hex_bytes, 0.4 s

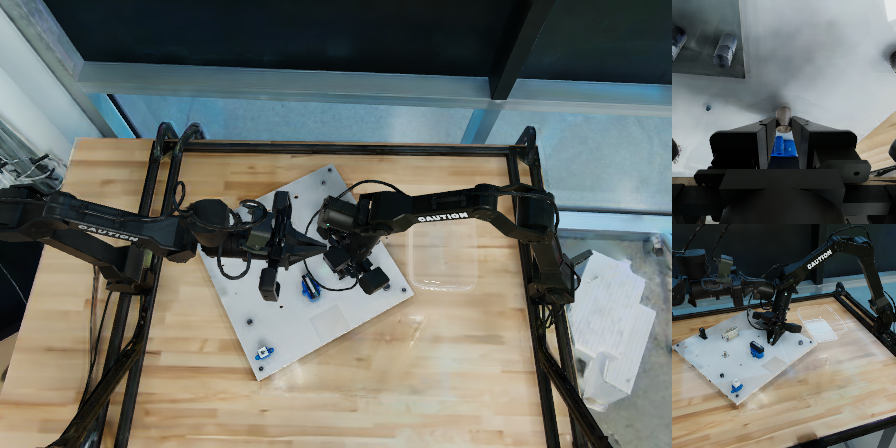R 7 992 323, -36 89 -28, 59 -1 -81, 16. Camera 1037, 0 91 41, 100 0 0

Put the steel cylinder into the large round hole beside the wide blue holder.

80B7E38048288007FA7F5
